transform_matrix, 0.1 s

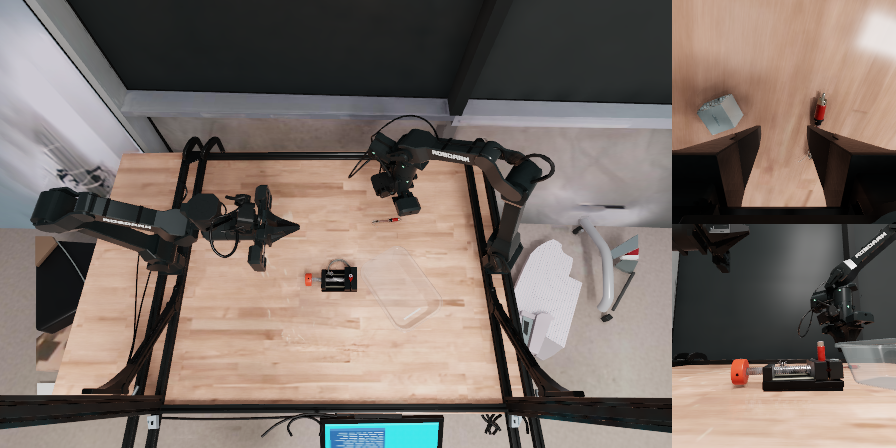R 277 -186 60, 5 7 -100, -22 97 5, 38. Camera 452 344 1028, 0 -42 -91, -100 -1 0
matrix: -0.975 -0.219 0.047 0.277 -0.215 0.974 0.066 -0.186 -0.060 0.054 -0.997 0.060; gripper: 0.038

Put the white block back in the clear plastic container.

matrix: -0.932 -0.312 0.186 0.274 -0.298 0.950 0.098 -0.207 -0.207 0.036 -0.978 0.063; gripper: 0.045
